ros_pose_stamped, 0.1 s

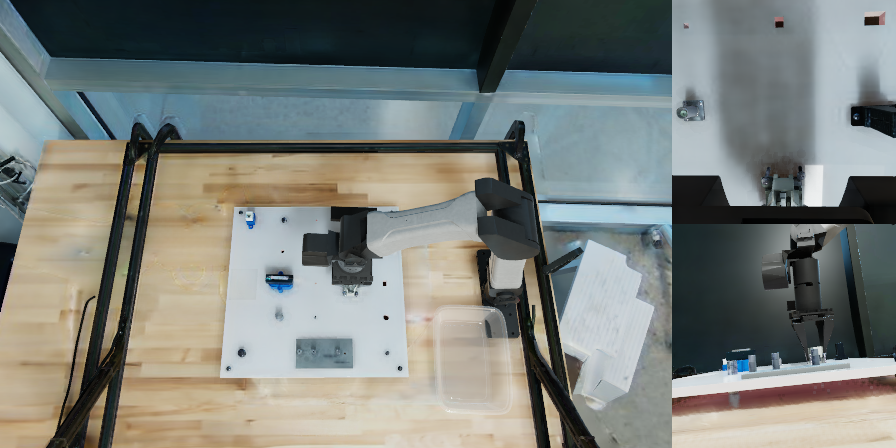R 326 -10 49, 0 -20 -98, -100 4 -1, 27. Camera 367 293 1086, -1 -39 -92, -100 1 1
pose: {position: {x: 0.3260, y: -0.0104, z: 0.0487}, orientation: {x: 0.690, y: -0.717, z: 0.075, w: 0.071}}
gripper: {position: 0.0270}

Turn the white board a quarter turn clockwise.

pose: {position: {x: 0.3220, y: -0.0113, z: 0.0457}, orientation: {x: 0.694, y: -0.713, z: 0.066, w: 0.079}}
gripper: {position: 0.0000}
